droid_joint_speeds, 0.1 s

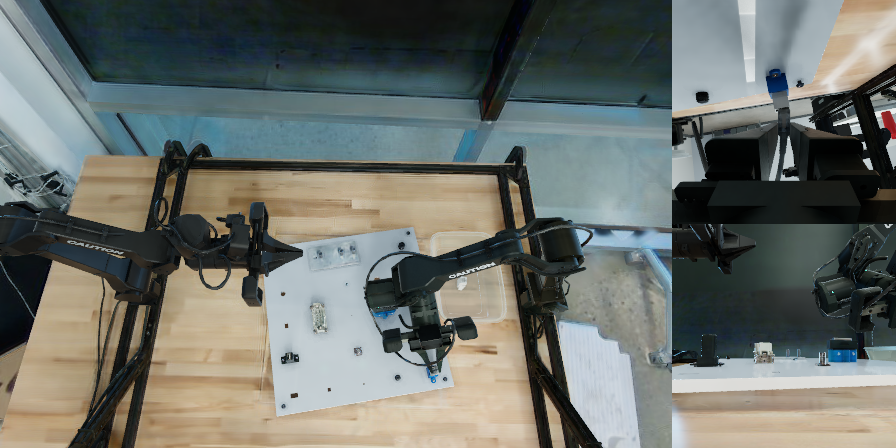R joints 5 109 65 -63 -54 -97, 261 163 83, -24 80 -55, -97 -15 20, 11. Camera 472 307 1043, 0 -44 -90, -100 -3 1

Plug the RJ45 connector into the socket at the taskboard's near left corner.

[0.01, 0.03, 0.04, 0.00, 0.00, 0.01, 1.00]
